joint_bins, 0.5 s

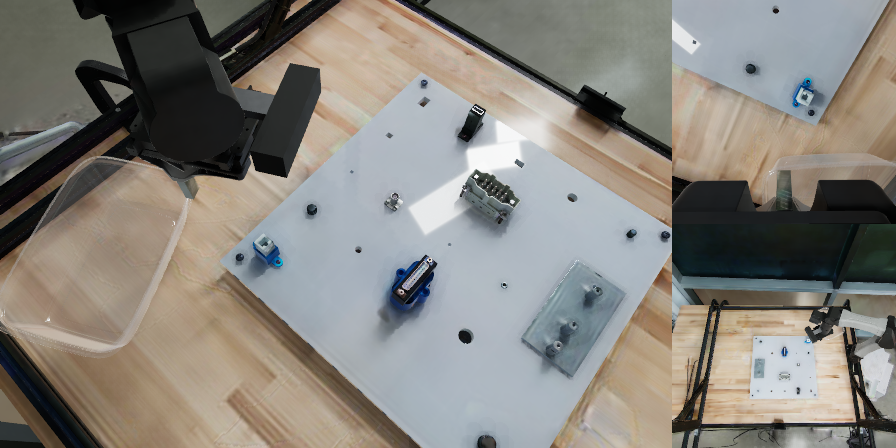R joints -24 83 70 -75 0 -50, 189 -119 131, 4 -2 -100, 44 -90 3, 13. Camera 487 -211 534, -30 33 -89, 74 67 0

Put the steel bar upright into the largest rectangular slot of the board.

192 124 126 136 137 209 0
